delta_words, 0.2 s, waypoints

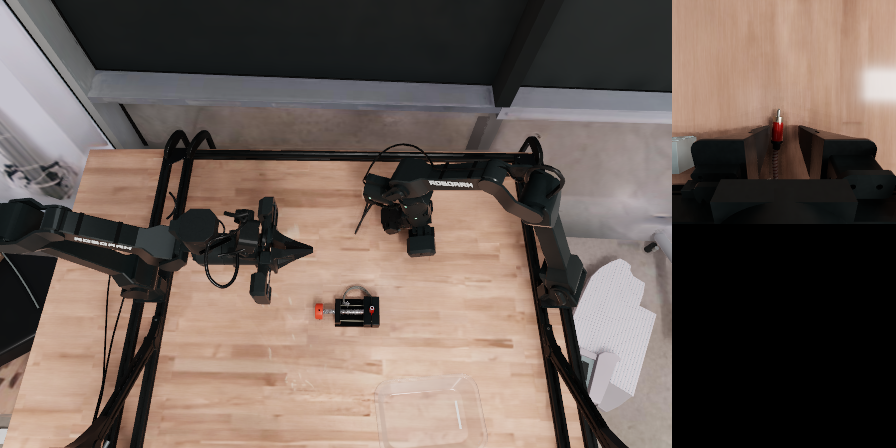R 217 1043 476, 32 95 -1, -3 0 -100, 27. Camera 1057, 0 90 43, 100 0 0

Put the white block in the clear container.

R left 1 up 23 away 3 tipleft 1 open 4
